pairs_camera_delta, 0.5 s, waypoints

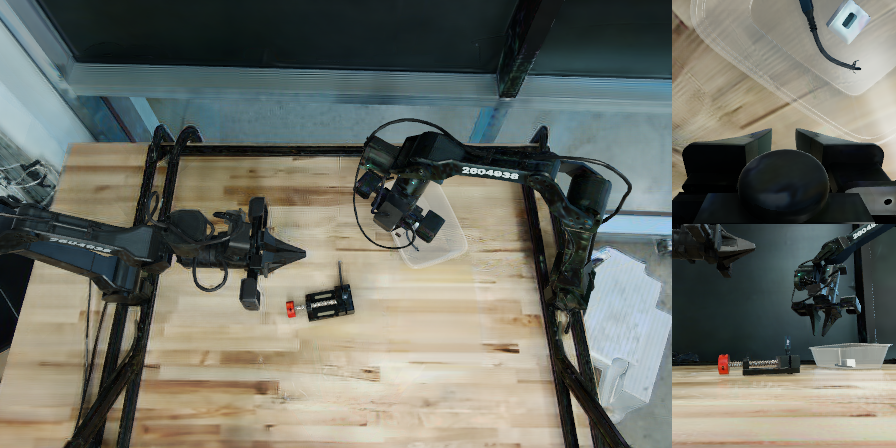R 110 0 1021, -22 53 82, 80 57 -16, 21. Camera 1029, -1 -42 -91

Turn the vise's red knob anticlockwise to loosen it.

position x=-75 y=+74 z=-37 rotation rx=-13.5 ry=-2.1 rz=+31.0 grip=+7
